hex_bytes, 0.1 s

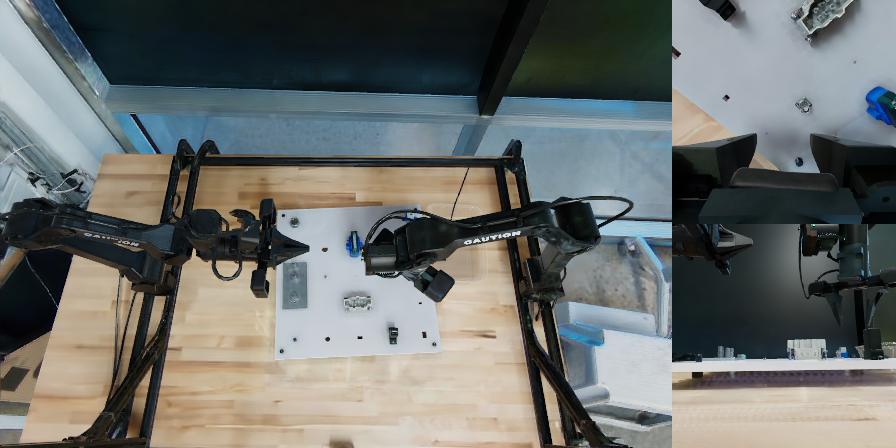R 153 925 317, 2 99 17, -78 -9 62, 51. Camera 1033, -1 90 43, 100 1 0

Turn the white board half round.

8A68397F284A85C8C0409
